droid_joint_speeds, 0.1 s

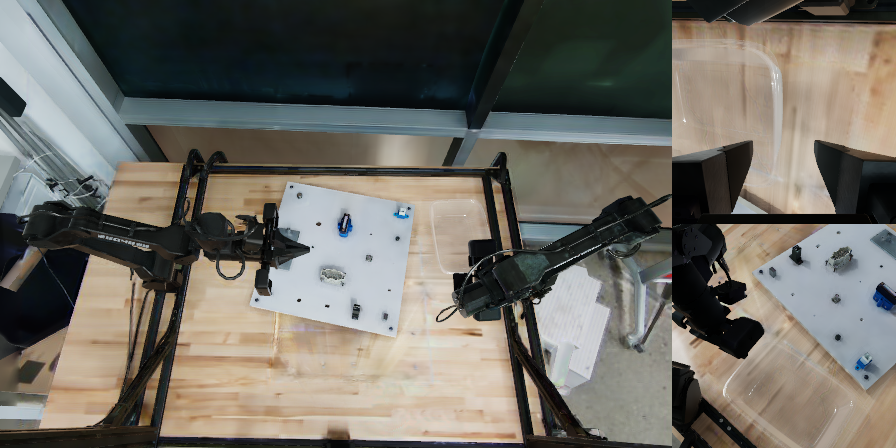R joints 24 64 37 -71 22 21, 134 -9 92, 3 -39 -92, -7 92 -39, 48. Camera 473 314 1055, 1 -43 -90, -100 -3 0

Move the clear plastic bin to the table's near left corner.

[0.08, -0.13, -0.11, 0.02, 0.02, 0.02, 0.40]
